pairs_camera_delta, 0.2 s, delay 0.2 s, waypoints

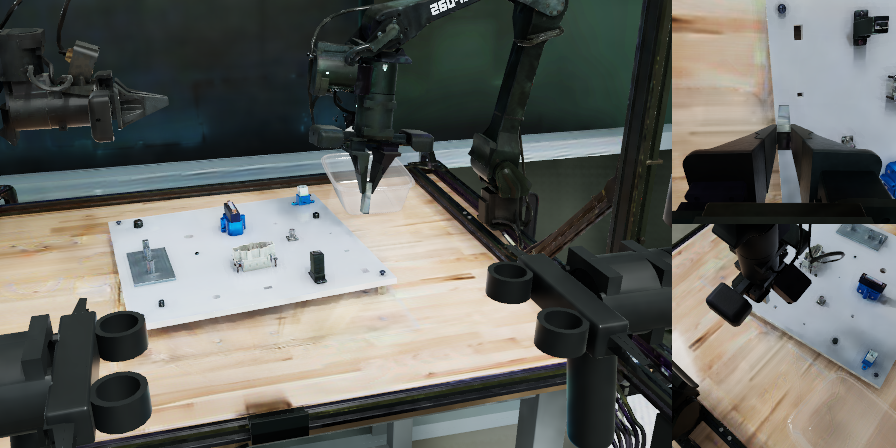R 48 -58 1133, -9 96 25, -95 -1 -31, 10. Camera 523, -1 -92 -39

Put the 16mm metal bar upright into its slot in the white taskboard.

position x=+0 y=+23 z=-29 rotation rx=-1.0 ry=-0.7 rz=+0.3 grip=-10
